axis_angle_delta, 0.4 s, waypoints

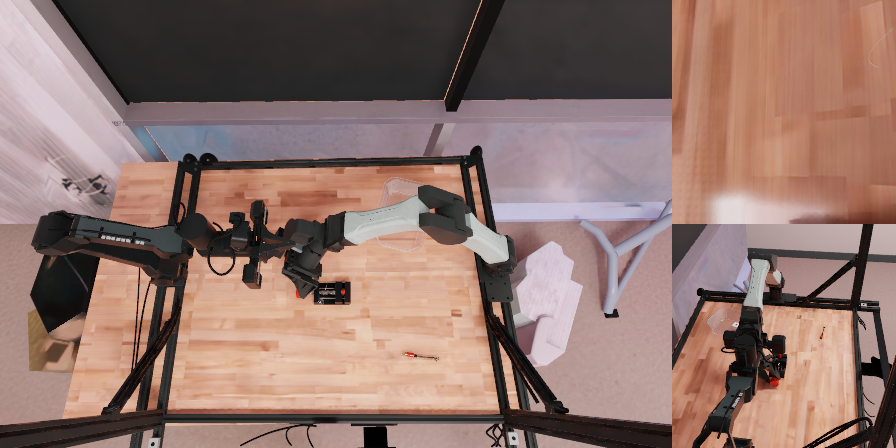R 530 60 25, 52 47 -71, 0 -83 -55, 40. Camera 452 314 1067, -1 -39 -92, -100 1 0

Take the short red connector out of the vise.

position: -9.2 -1.2 7.0; rotation: -0.56 -0.78 -0.27 27.6; gripper: 4.0
